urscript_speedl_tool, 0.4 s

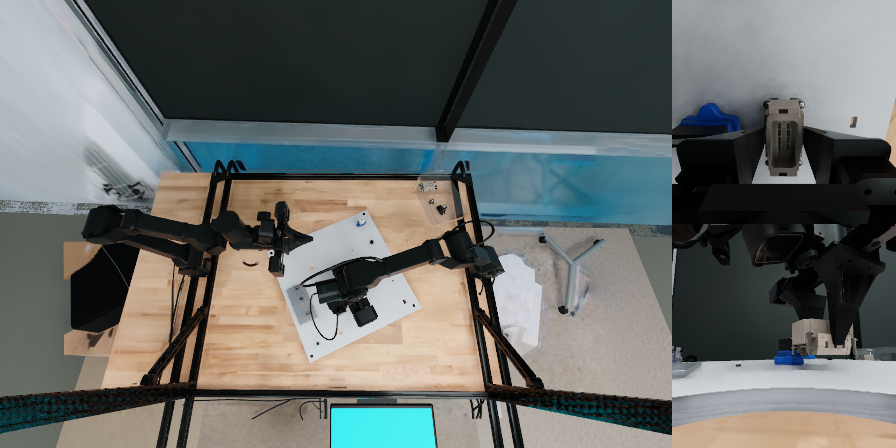R 51 975 202, 0 100 1, 42 1 -91, 33. Camera 1040, 0 91 42, 100 0 0

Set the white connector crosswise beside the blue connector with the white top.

speedl(in_tool([0.000, 0.000, -0.013, -0.01, 0.01, 0.00]), a=5)
rq_move(255)
